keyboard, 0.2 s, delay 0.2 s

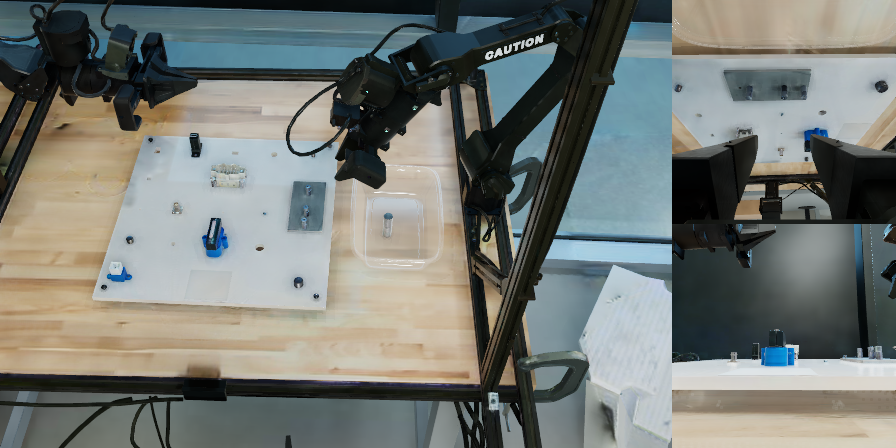R 9 858 849, -57 82 -1, -4 -3 -100, 43. Camera 1015, 0 76 64, 100 0 0

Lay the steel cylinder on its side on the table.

> d11 f13 s4 l8 x1
